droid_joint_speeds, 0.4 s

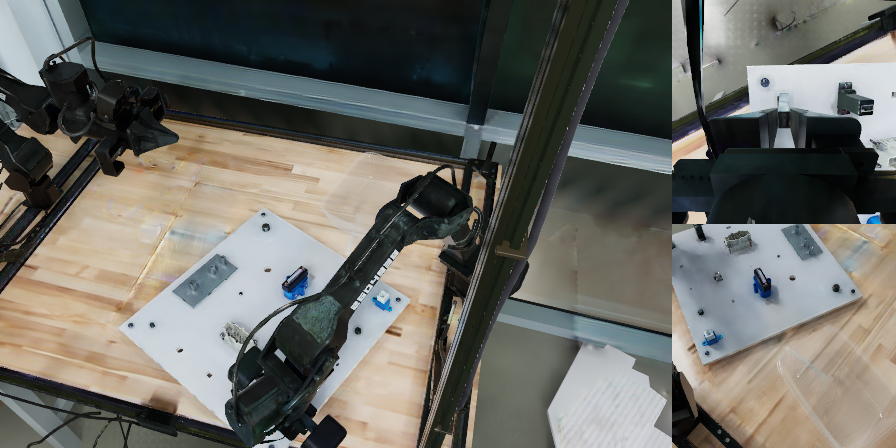R joints 59 118 88 -49 13 172, 253 353 72, 27 5 -96, 88 -40 23, 10. Camera 76 640 905, 17 -63 -76, -97 -26 -1

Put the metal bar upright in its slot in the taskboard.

[0.03, -0.05, -0.08, 0.02, 0.01, 0.03, 1.00]
